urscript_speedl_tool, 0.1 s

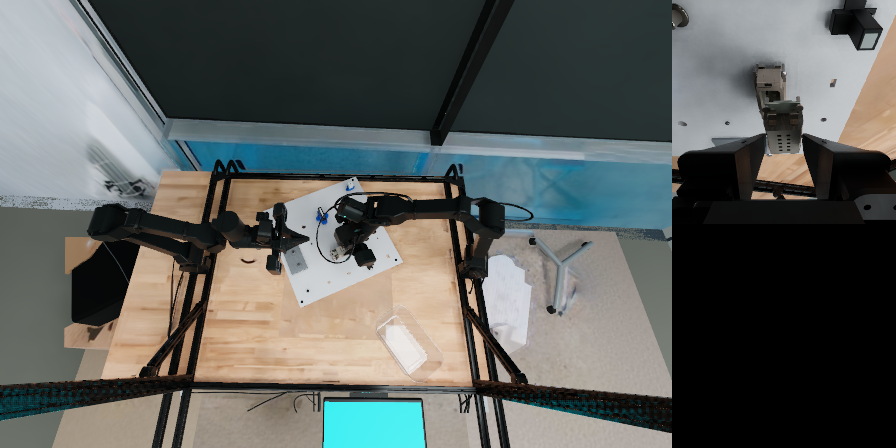R 37 936 344, -45 87 -20, 39 -1 -92, 33. Camera 1051, 1 91 42, 100 -1 0

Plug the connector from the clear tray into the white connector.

speedl(in_tool([0.003, -0.021, 0.008, 0.00, 0.00, 0.00]), a=5)
rq_move(255)
